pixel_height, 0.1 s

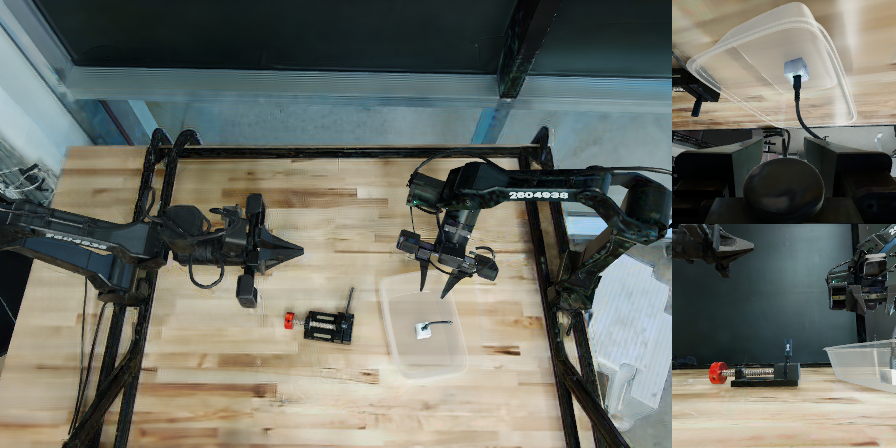R 169 912 295, -29 65 -70, 94 7 -32, 37. Camera 1042, -2 90 43, 100 2 0

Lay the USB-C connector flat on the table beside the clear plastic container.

R433293116505489496499
